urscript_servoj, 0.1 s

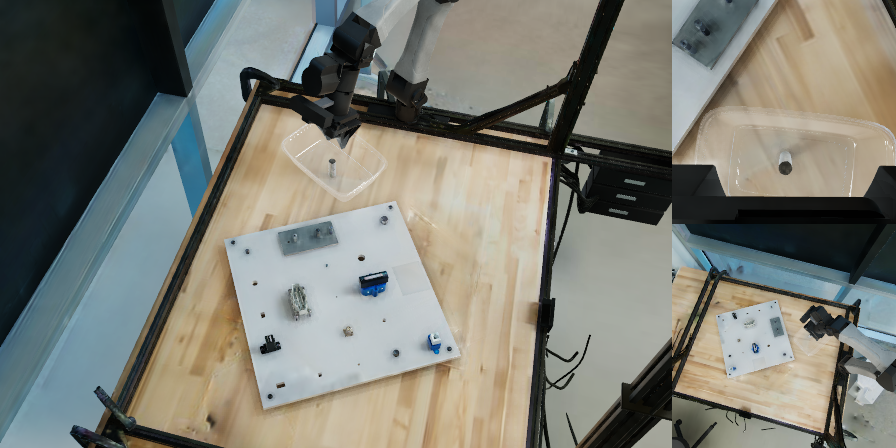R joints -33 72 53 -50 -3 -7, 201 -126 107, 33 -16 -93, -43 -90 0, 37. Camera 1203 130 1237, -56 -15 -81, -25 97 0
servoj([-0.5741, 1.2510, 0.9313, -0.8754, -0.0492, -0.1163])
rq_move(128)

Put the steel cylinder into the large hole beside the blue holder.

servoj([-0.5594, 1.3937, 0.9388, -0.8370, -0.0350, -0.1053])
rq_move(129)
